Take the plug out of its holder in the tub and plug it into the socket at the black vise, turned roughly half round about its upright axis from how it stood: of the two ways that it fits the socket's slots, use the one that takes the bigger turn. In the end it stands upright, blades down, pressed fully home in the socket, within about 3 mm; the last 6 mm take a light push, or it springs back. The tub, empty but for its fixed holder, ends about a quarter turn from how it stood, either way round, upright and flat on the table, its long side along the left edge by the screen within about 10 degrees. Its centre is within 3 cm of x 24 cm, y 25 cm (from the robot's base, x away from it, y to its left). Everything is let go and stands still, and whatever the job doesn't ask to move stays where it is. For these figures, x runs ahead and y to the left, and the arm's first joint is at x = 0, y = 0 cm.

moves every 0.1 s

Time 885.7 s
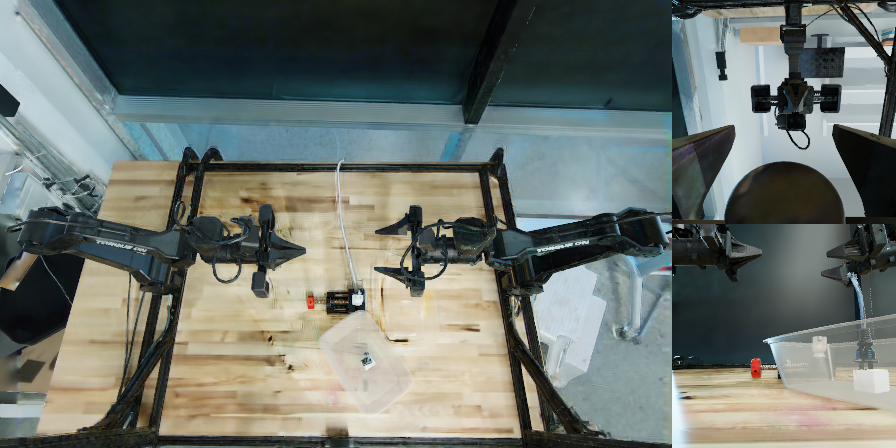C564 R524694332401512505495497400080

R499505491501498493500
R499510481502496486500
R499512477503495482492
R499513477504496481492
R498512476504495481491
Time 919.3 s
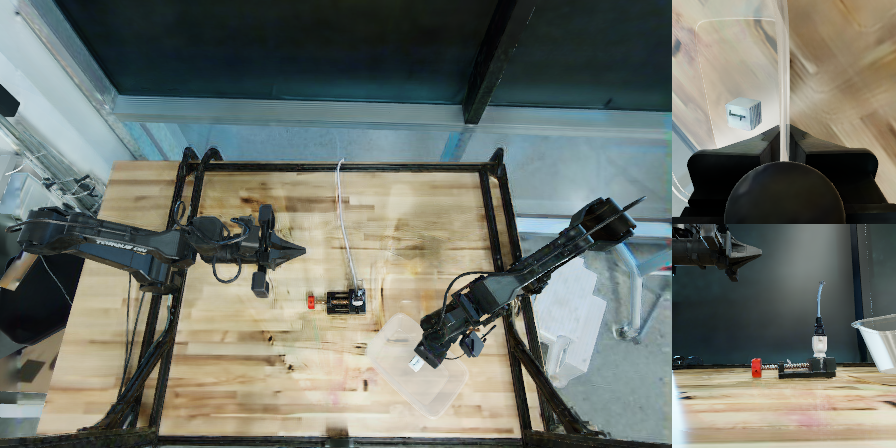C564 R560744290476593472560537571003

R514498498500481501498
R505499498500481501498
R498499497500480501498
R496499495500480501498
R495499493500480501498
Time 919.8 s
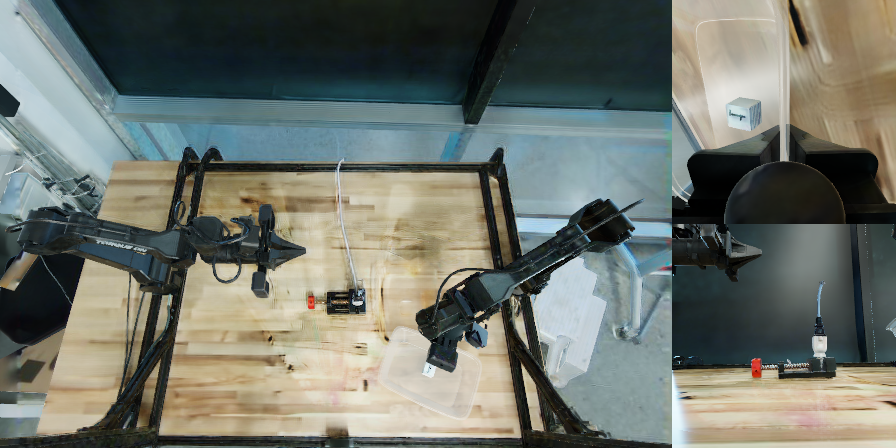C564 R562744289487593465533537587003

R495500493500481501498
R494499491500481501498
R493499490500480501498
R493501491500480501498
R492503492500482501498
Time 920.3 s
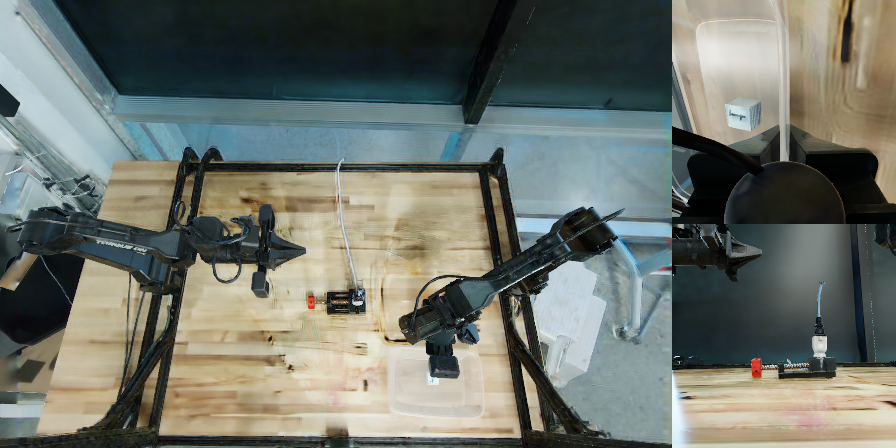C564 R559745285499593463502537593003

R496503495500489500498
R498503497500496500498
R499505498
R499506499
R500506499
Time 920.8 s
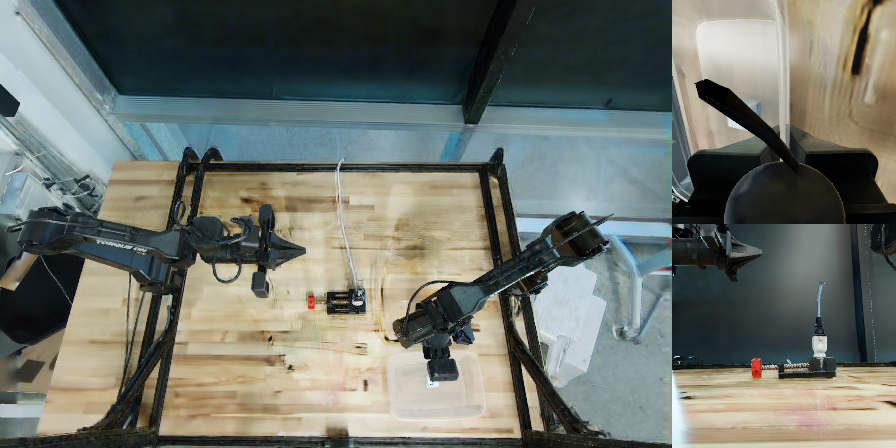C564 R559748284502593463495537593003

R500505498
R500505498
R500505499
R500502500
hold
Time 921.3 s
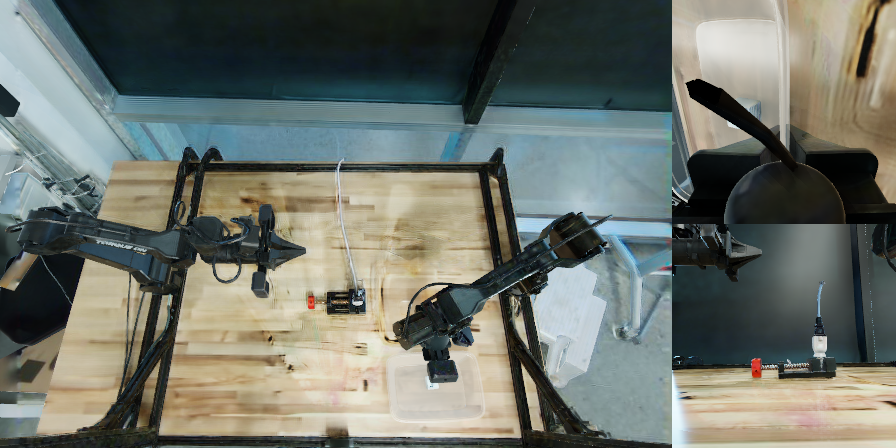C564 R559749283502592462495538592003

hold
hold
R500501500500500500518
R500501500500500500518
R500500500500500500514
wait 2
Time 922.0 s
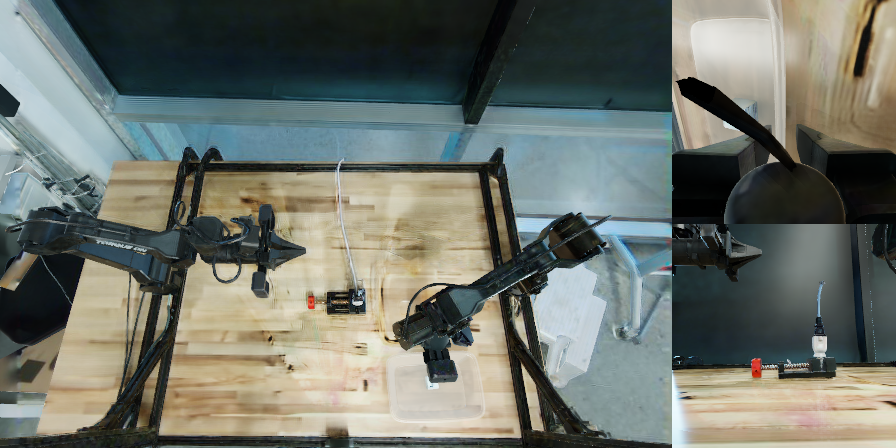C564 R559750284502593463495537593020

hold
hold
R500491504500500501514
R500482508500500500514
R500472512500500500510
R501468514
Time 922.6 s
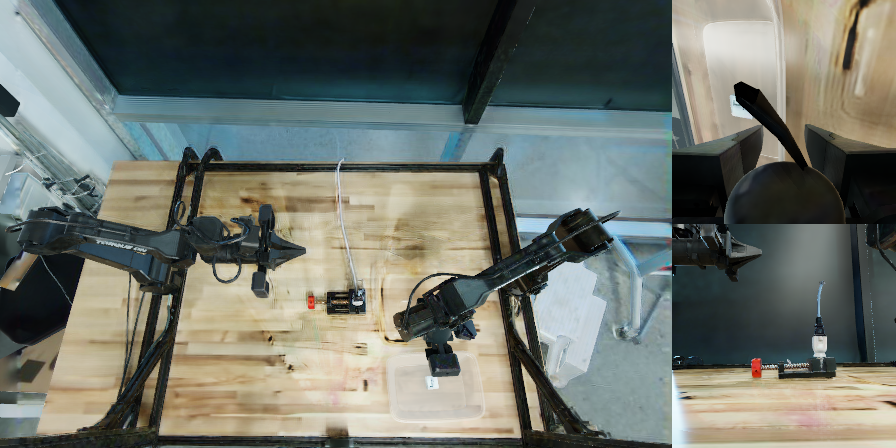C564 R559742287502593463496538593034

R501471513
R501475510
R501486505
R500495502
hold
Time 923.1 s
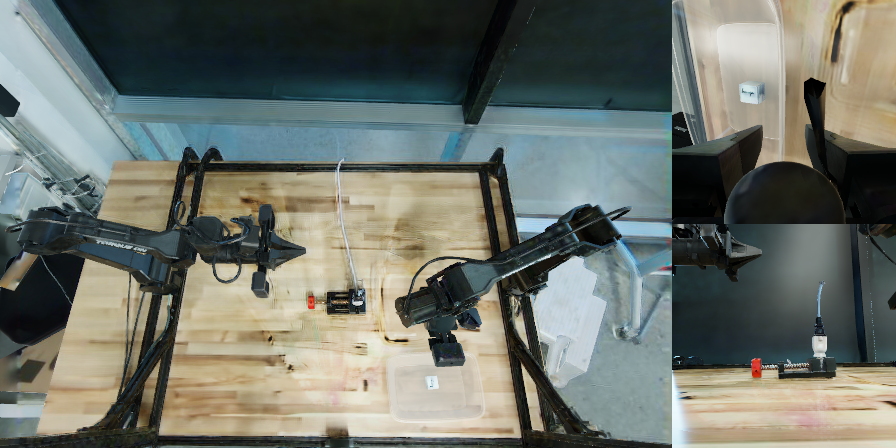C564 R559733290502593462495538593035

hold
hold
hold
hold
hold
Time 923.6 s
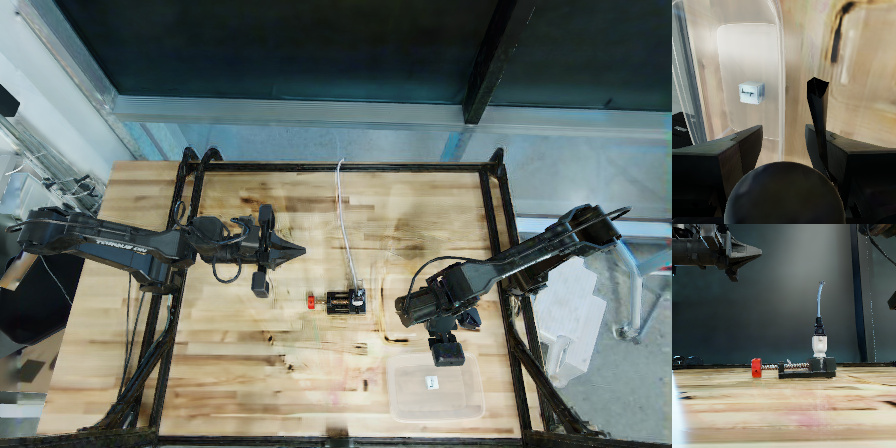C564 R559733290502593462495538593035

hold
hold
hold
hold
hold
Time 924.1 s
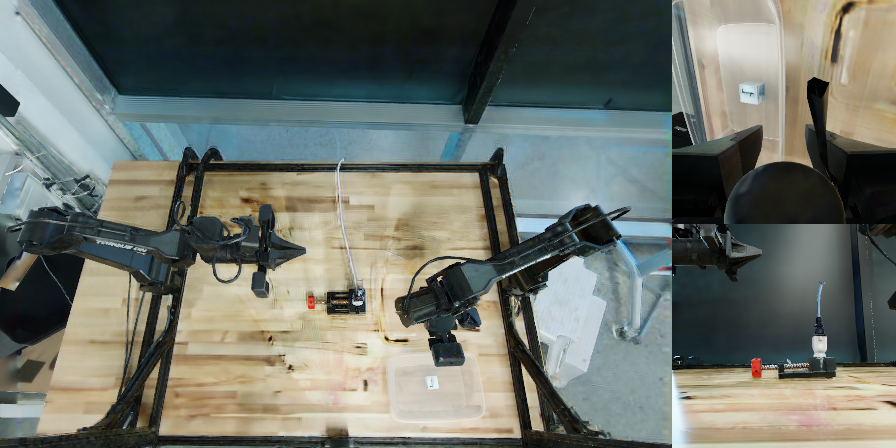C564 R559733290502593462495538592035

done
